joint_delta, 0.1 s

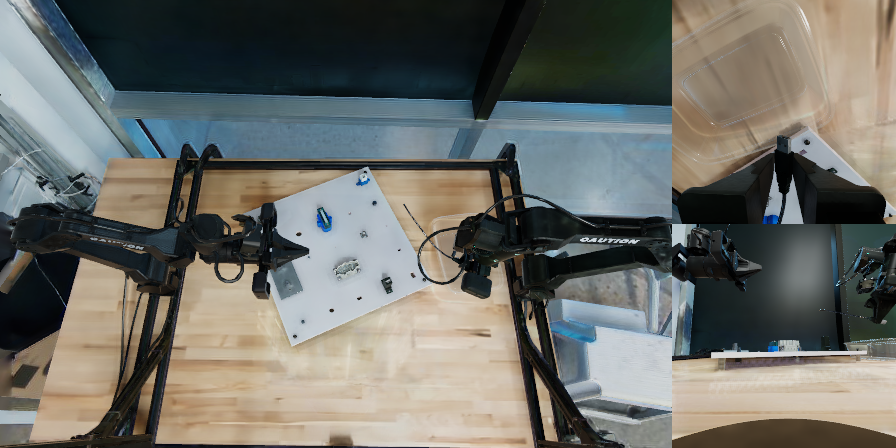R joints -7 51 42 -62 3 10, 179 -34 124, 29 -9 -95, 31 95 0, 16. Camera 470 290 1038, 1 -42 -91, -100 0 -1

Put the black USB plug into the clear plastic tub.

R455442394543522578484
